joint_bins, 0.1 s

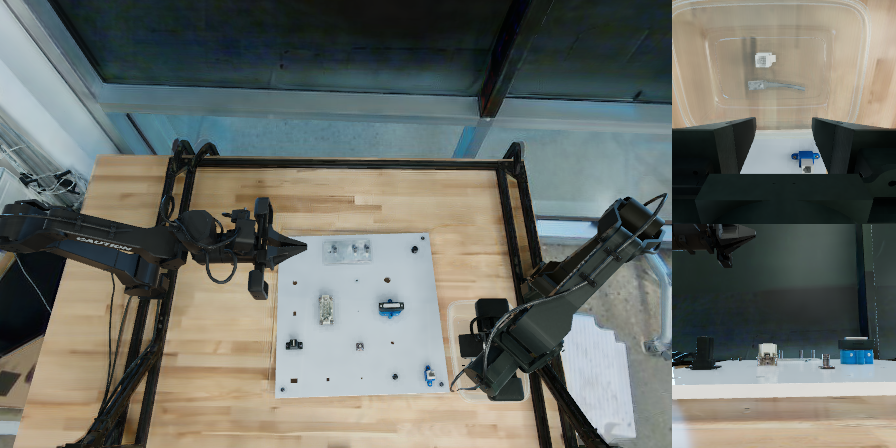R joints 44 82 62 -70 0 43, 166 160 130, 0 -1 -100, -2 100 -1, 49. Camera 474 303 1049, 1 -42 -91, -100 -2 0

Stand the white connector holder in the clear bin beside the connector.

128 129 130 127 128 127 161
